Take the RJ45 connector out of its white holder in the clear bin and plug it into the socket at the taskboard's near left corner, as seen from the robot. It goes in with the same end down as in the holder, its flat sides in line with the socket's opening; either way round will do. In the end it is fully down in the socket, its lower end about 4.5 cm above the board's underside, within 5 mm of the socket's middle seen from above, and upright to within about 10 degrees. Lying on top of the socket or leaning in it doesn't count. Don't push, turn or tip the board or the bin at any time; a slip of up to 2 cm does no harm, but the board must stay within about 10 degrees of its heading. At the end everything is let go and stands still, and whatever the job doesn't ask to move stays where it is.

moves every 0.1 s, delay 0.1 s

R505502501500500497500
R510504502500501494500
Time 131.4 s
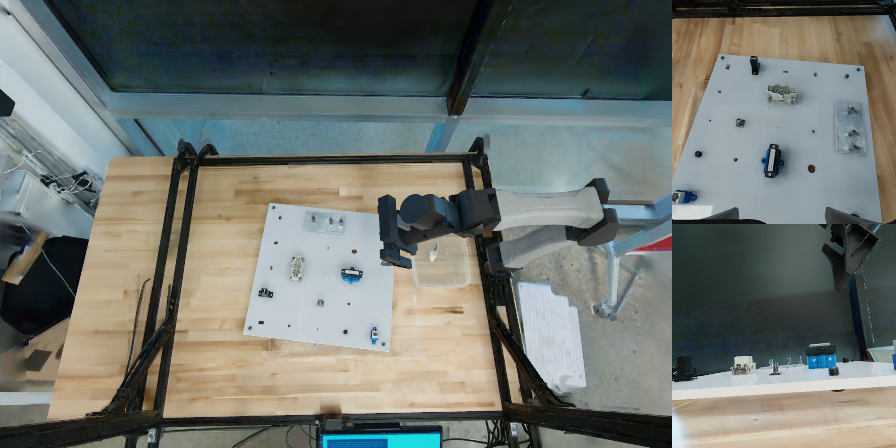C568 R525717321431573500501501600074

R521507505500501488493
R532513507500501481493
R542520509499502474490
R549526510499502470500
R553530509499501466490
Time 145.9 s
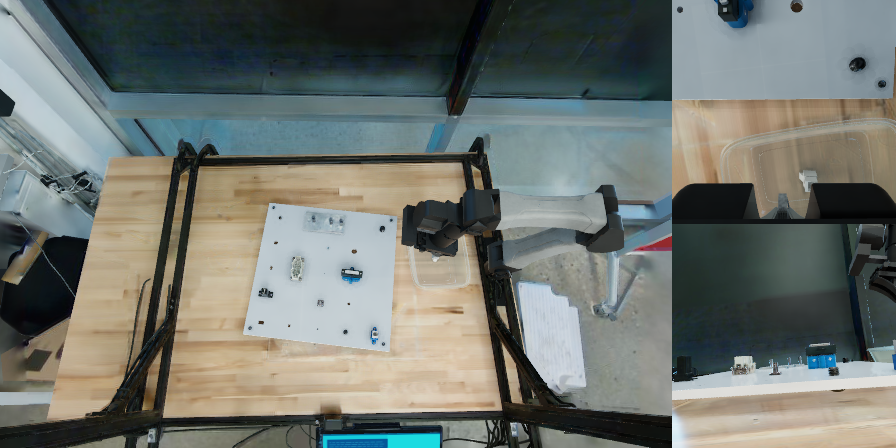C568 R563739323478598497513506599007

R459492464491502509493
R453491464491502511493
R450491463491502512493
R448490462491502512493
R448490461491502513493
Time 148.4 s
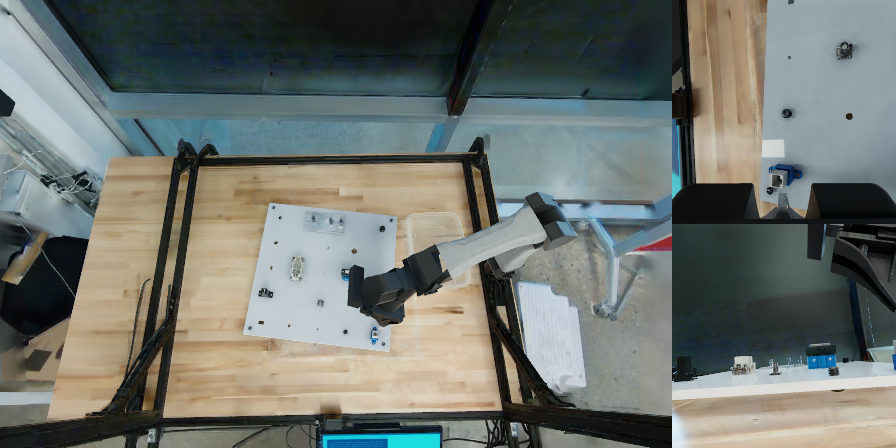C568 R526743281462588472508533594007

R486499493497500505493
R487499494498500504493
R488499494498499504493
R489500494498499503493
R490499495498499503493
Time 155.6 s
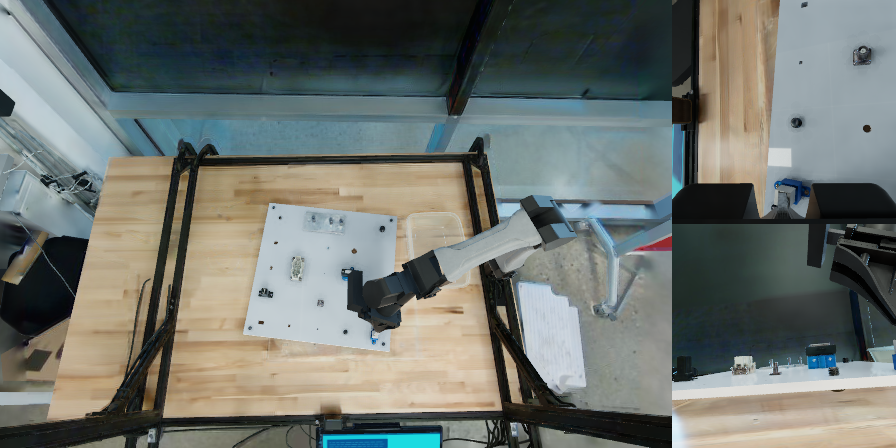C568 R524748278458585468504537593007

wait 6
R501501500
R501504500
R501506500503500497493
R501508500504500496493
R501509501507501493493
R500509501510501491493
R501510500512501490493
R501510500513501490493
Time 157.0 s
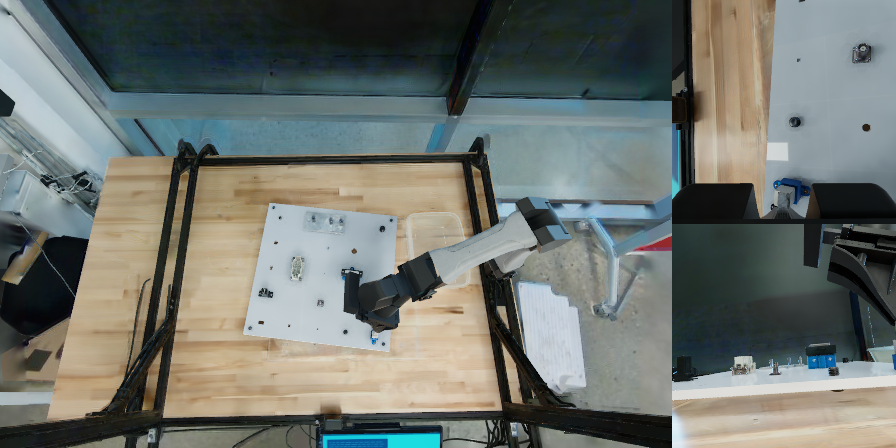C568 R524748278462588471506534594007

R501510501513501490493
R501510501513501489493
R501510501513501489493
R501510501514502489493
R501510500514502489493
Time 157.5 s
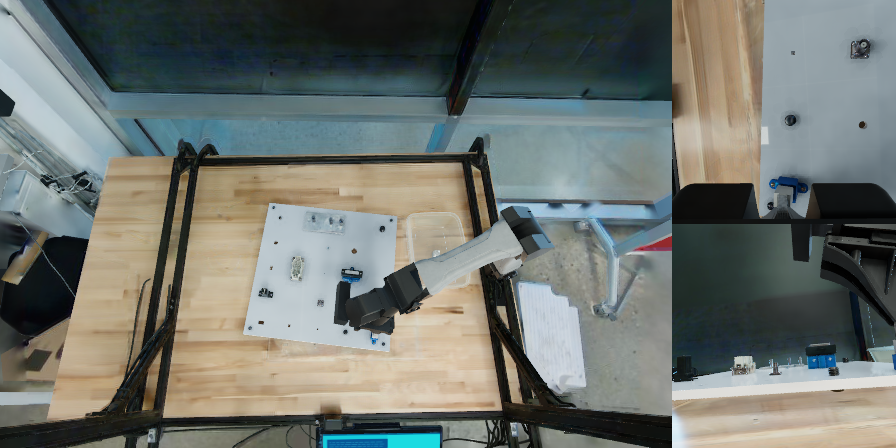C568 R523748277473595482509521597007

R501511500513502490493
R501511501512502491493
R501509501512502491493
R500506500511502492493
R499507500510502493493
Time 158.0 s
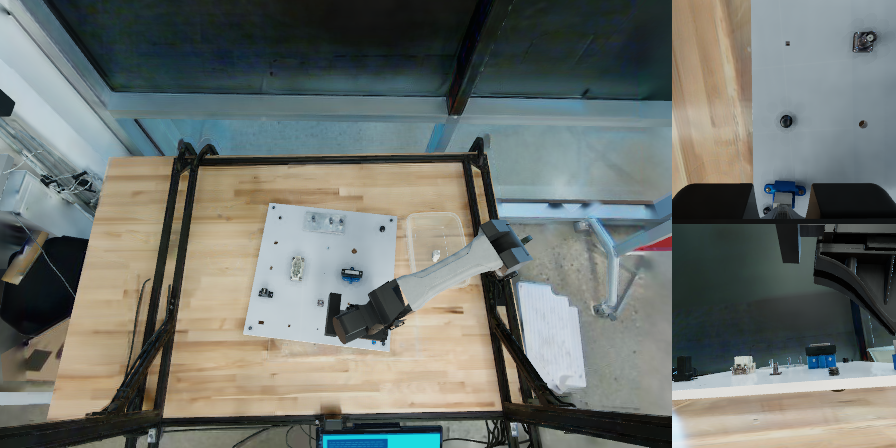C568 R523751277486599495511506599007

R498508500508502495493
R498508499507502497493
R498508499505502498493
R498508499504502499493
R498508499504501499493
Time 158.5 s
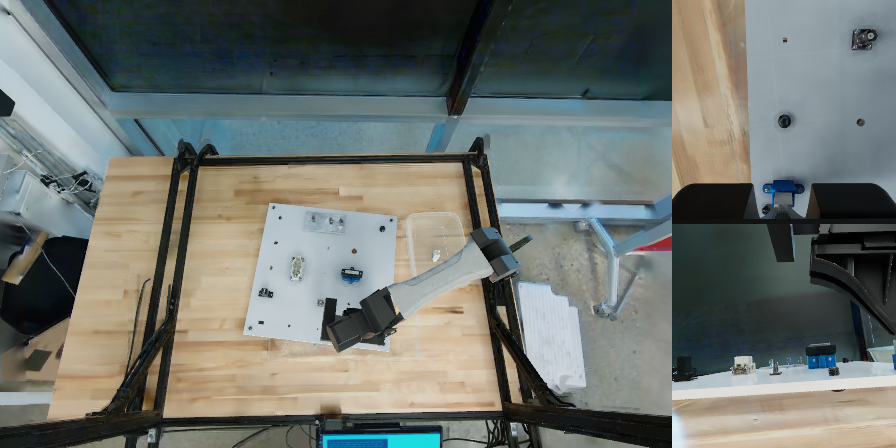C568 R523751276490599500511501599007

R498508499504501500493
R500500500500500500493
hold
hold
hold
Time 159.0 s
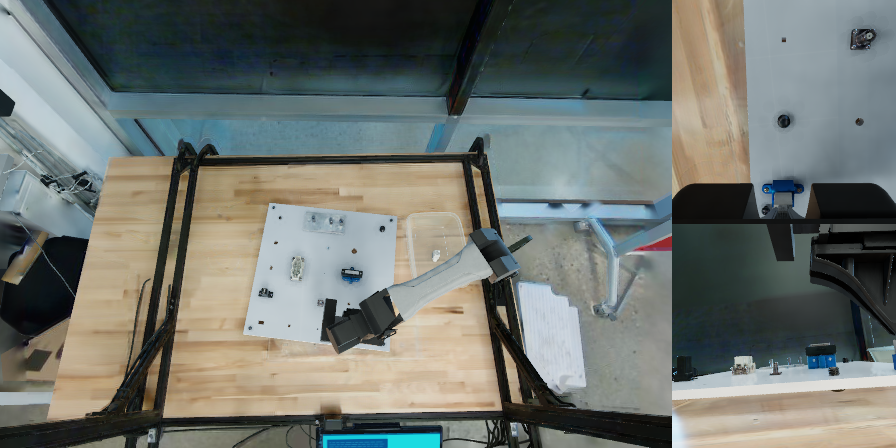C568 R523751276490600501511500599007

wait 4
R500500499500500500522
R500500499500500500522
R500500499500500500520
R498499499
R498498499
R498498499
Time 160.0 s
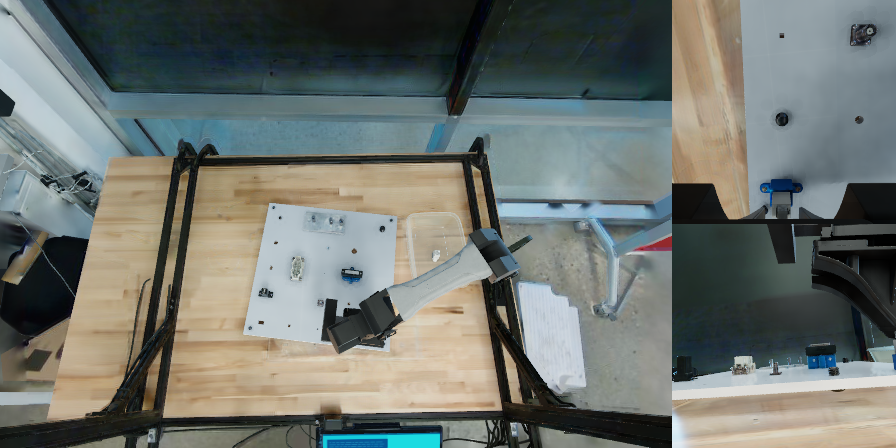C568 R523752277491600502511499599029

R498498499
R498498499
R499491499500500502504
R500483499
R504468499501500505518
R507454499502501508515
R510447498501501511520
R511442499501501513509
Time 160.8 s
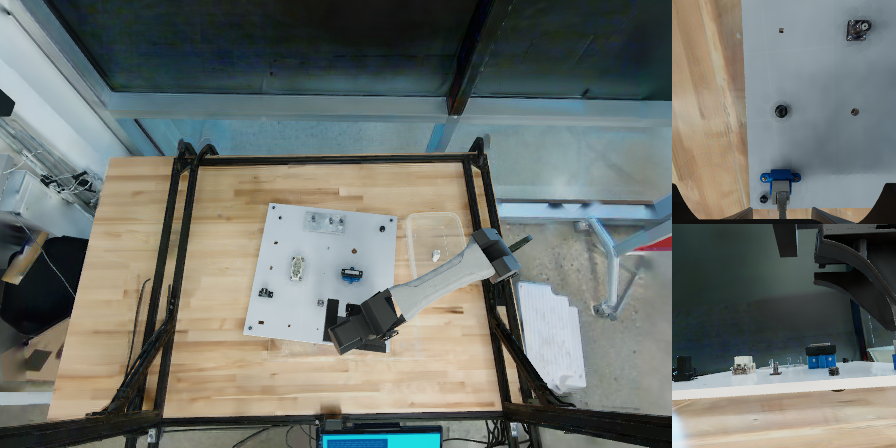C568 R525748276492600503511498599051

R506452501500501512507
R501467503501502509500
R499480504501502506500
R498486503501502505500
R498486502501501505500
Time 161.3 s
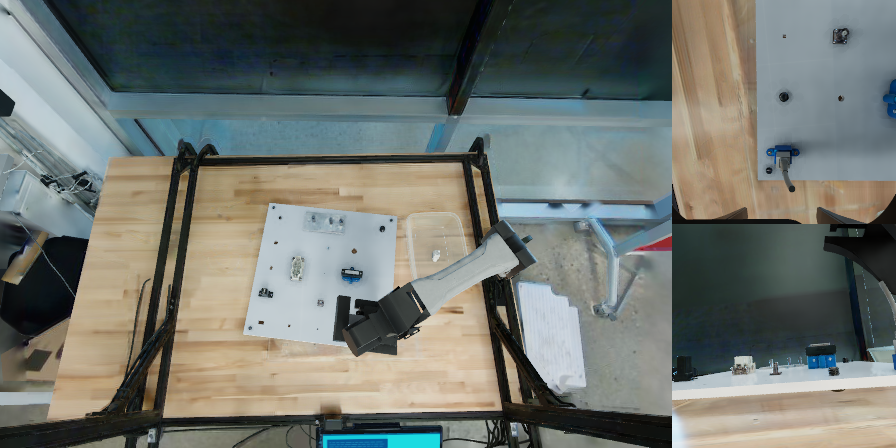C568 R528738276485599503511499599059

R497486502501501505500
R498486501500501505500
R498487500499501504500
R499491500499500503500
R499495500
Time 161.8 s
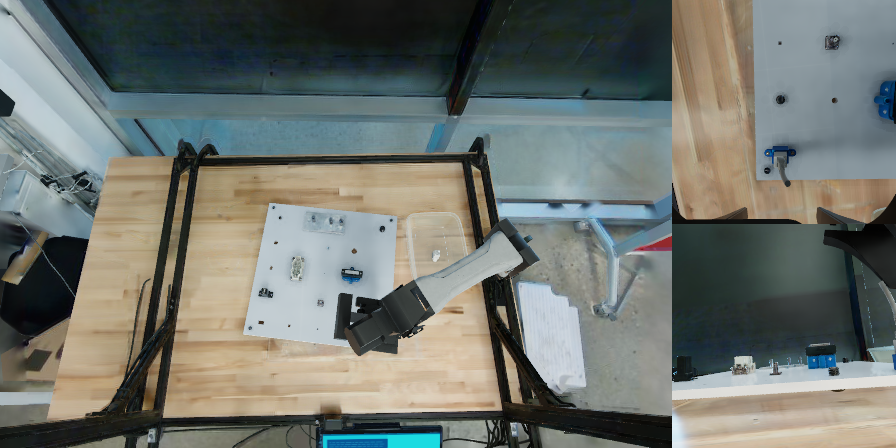C568 R527735276482598504512499599059

hold
R500503500
R500503499
R500503499
R500503499
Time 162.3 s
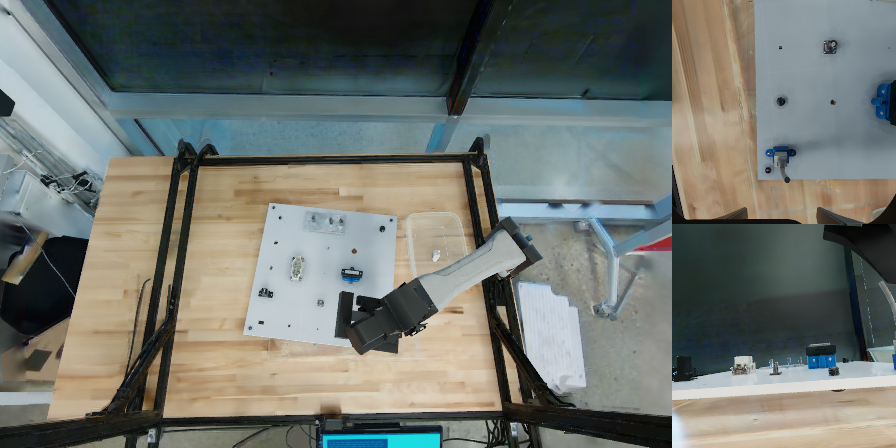C568 R527734277480598503512499599059

R500502500
R500502500
R500502500
R500502500
R500502500
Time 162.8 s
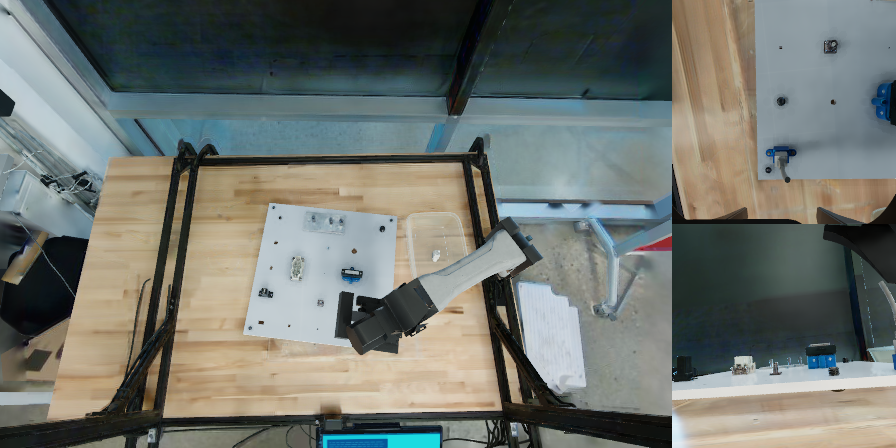C568 R527734276480598503512499599059

R500502500
R500502500
R500502500
R500502500
R500502500
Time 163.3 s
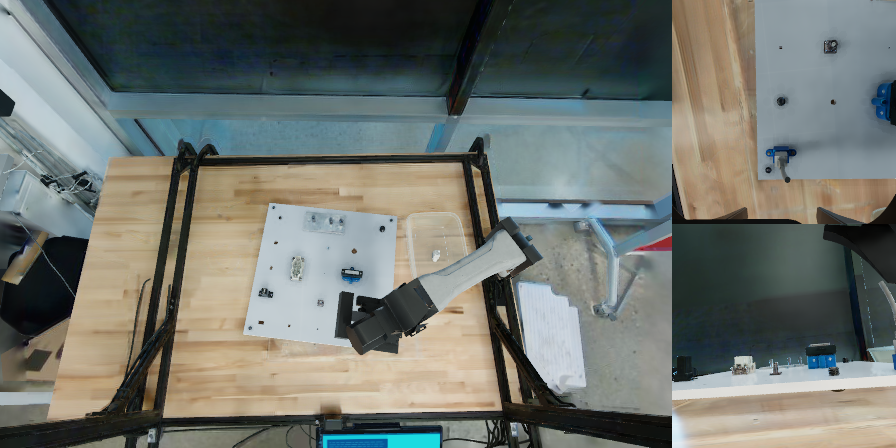C568 R527734276480598503512499599059

R500502500
R500502500
R500502500
R500502500
R500502500
hold
R500502500
done
